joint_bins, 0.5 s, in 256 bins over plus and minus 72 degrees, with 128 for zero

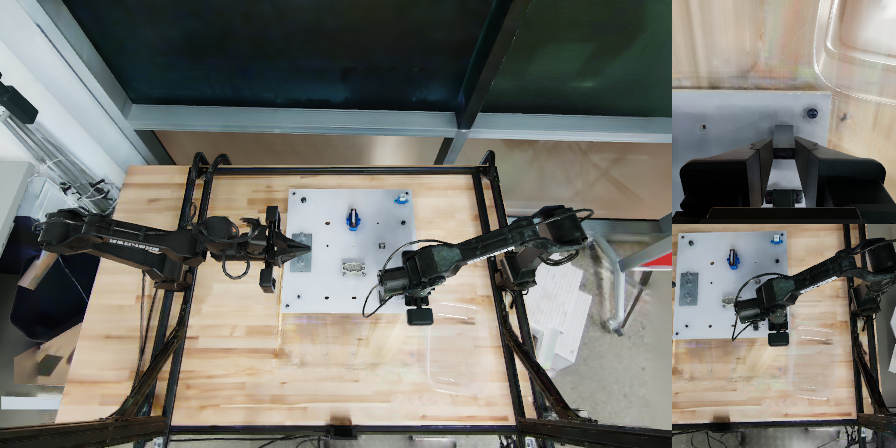R joints 10 96 62 -56 0 10, 277 51 63, 0 0 -100, -1 100 0, 16. Camera 477 301 1030, 0 -43 -90, -100 0 0

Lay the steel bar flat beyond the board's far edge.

128 116 142 129 131 126 0
